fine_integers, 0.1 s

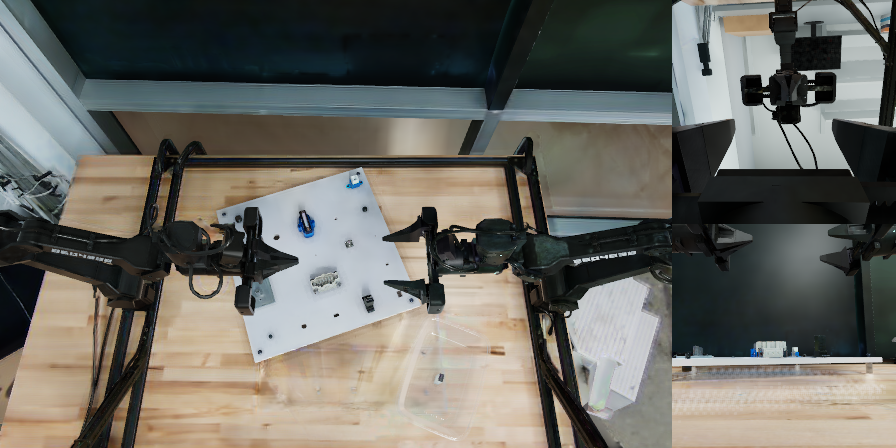R 370 -2 264, 100 0 -9, 1 100 5, 80. Camera 451 293 1053, 2 -42 -91, -100 -1 -1
37034,-167,26359,410,16613,364,7980

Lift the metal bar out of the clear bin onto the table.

37044,65,26120,480,16686,557,7980
